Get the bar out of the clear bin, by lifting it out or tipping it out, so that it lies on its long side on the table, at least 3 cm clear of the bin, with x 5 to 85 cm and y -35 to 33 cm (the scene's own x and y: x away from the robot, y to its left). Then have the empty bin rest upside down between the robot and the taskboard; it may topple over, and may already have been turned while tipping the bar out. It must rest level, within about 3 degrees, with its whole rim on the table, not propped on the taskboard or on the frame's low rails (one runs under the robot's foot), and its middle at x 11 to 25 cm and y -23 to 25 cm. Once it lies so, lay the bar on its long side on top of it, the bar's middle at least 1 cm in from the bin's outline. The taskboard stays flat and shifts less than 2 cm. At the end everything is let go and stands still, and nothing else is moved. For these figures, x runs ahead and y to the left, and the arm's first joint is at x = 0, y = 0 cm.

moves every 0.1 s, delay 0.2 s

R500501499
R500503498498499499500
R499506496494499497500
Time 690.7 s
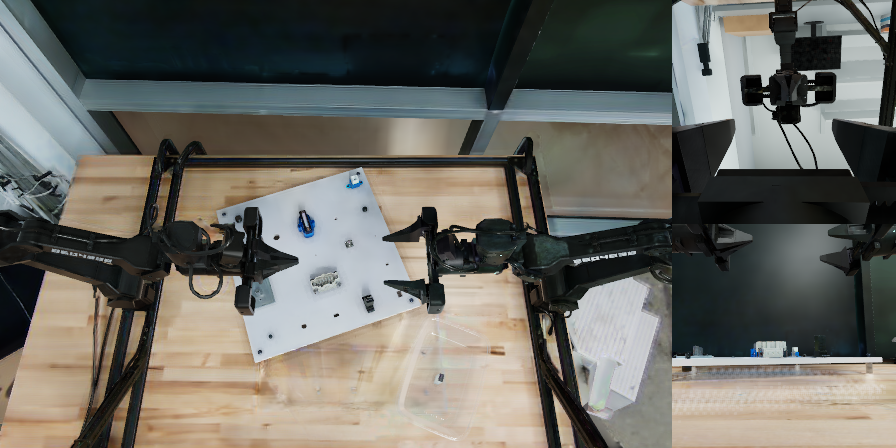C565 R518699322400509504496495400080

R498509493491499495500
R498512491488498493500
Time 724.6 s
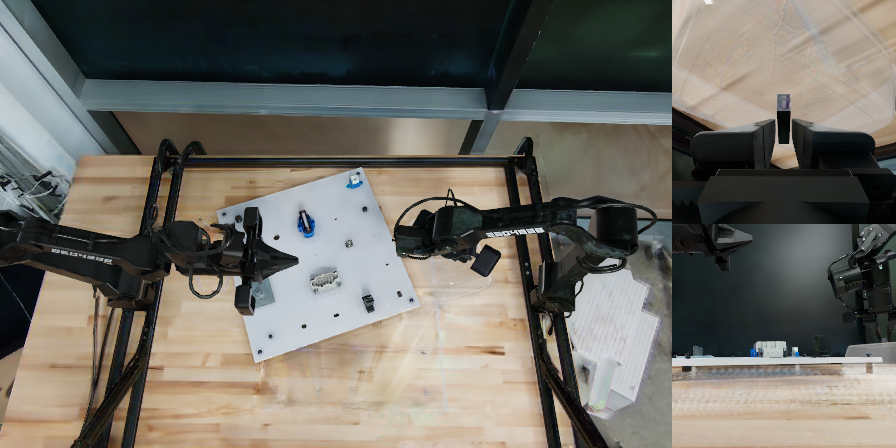C565 R563747351532586539419503558029

hold
hold
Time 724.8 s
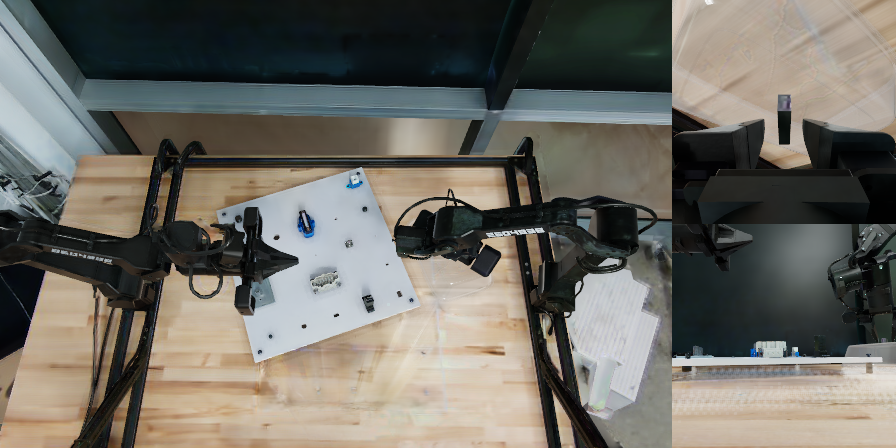C565 R563747351532587539419503559031

hold
R500488499500500500506
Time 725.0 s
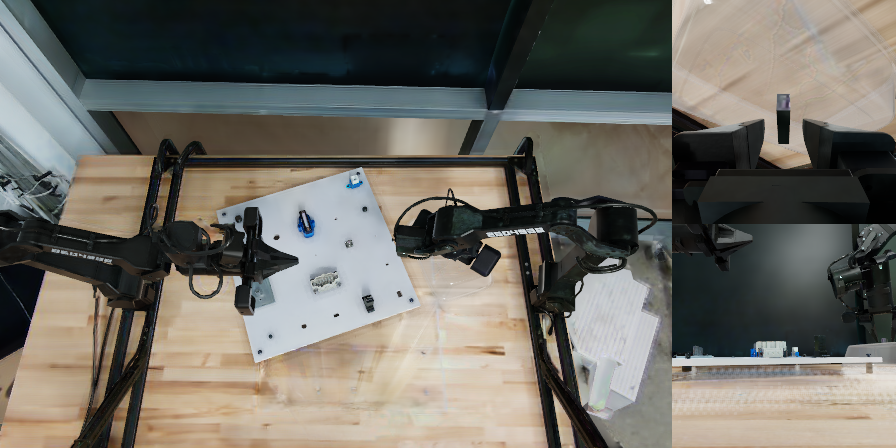C565 R563747351532587539419503559031

R500475499500500500506
R499463498500500500510
R499457498500500500507
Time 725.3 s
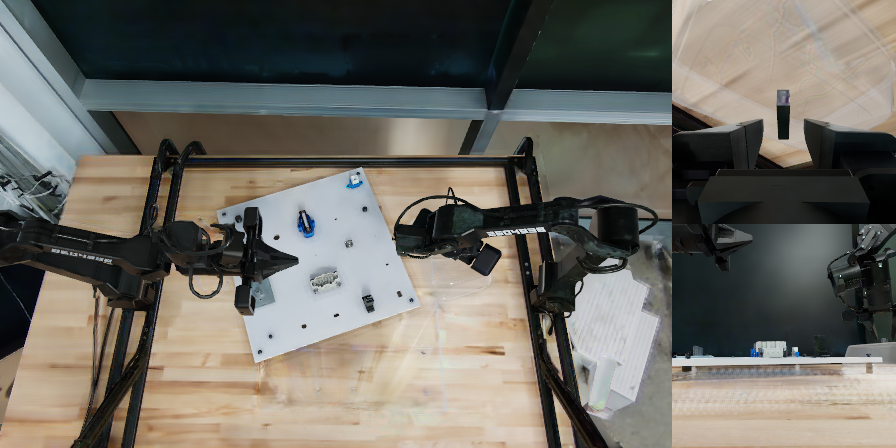C565 R563742351532586539419504558036

R498454497501500504509
R497454496502500508506
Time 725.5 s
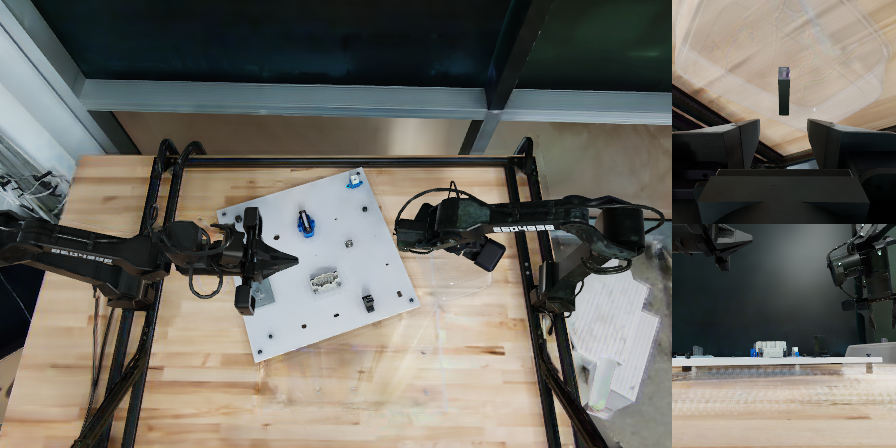C565 R562734351532586539419504558042

R499473497501500505500
R500491499
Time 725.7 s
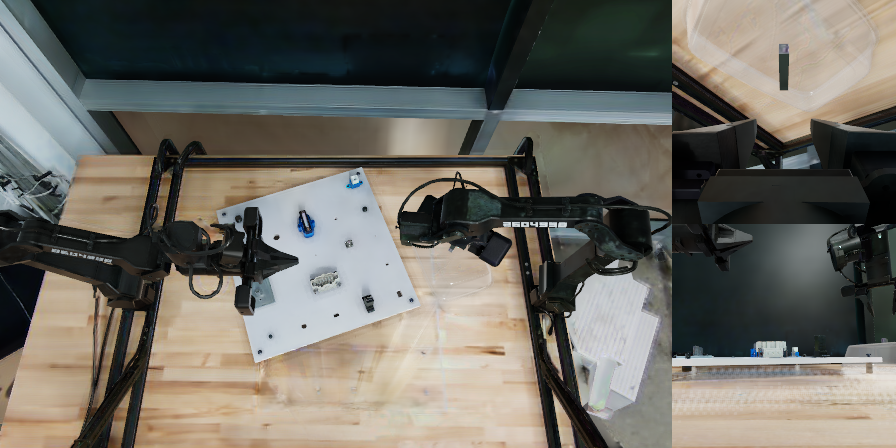C565 R562724350528587540419499558047

hold
hold
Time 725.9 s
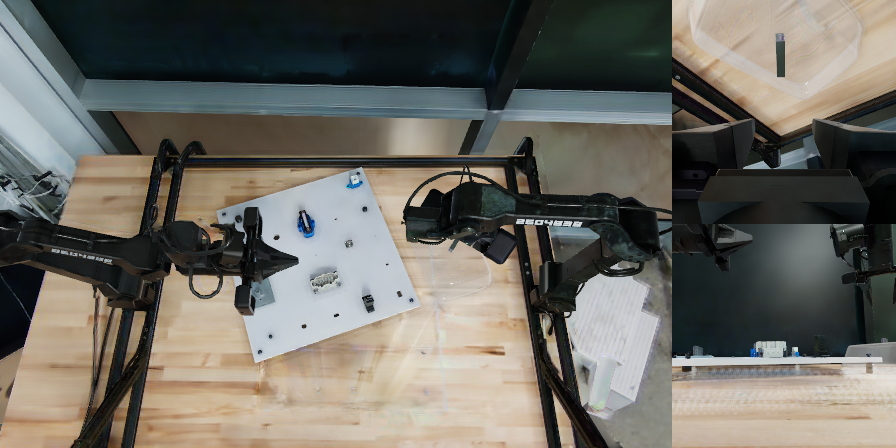C565 R562722350527587540419498558047

hold
hold
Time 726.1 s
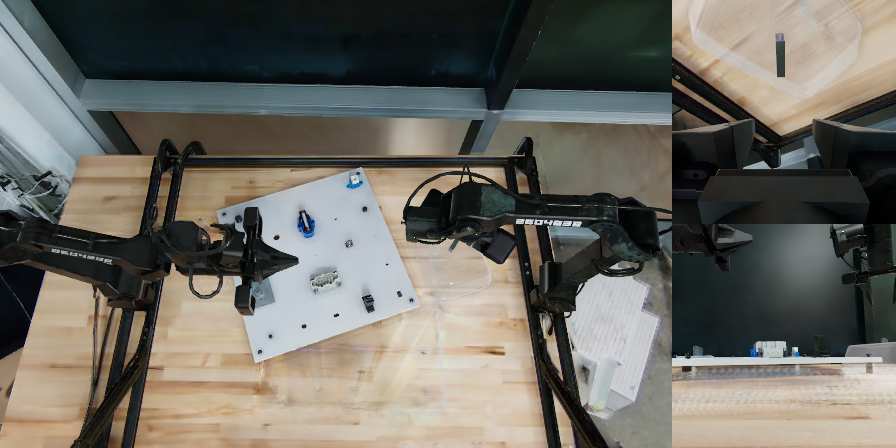C565 R562722350527587540419498558047

hold
hold
